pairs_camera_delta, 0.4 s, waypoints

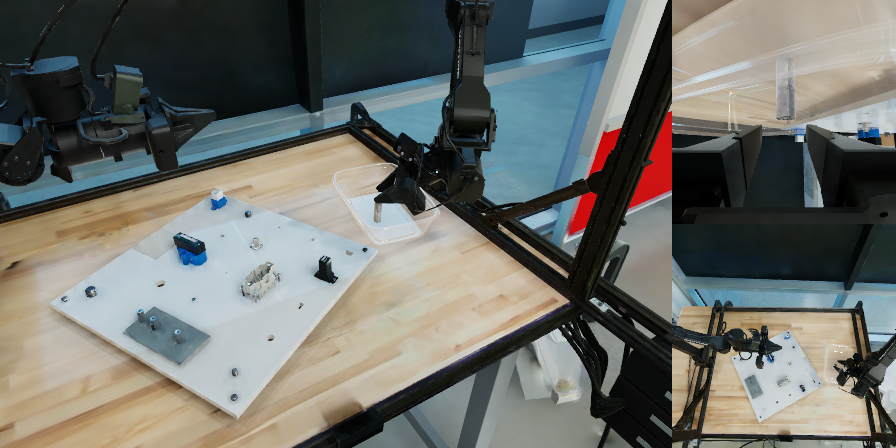R 88 -59 959, -79 40 47, -19 58 -80, 36. Camera 588, 0 -81 -59

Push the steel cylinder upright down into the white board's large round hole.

position x=+0 y=+15 z=+11 rotation rx=+0.2 ry=-0.1 rz=-0.1 grip=+1
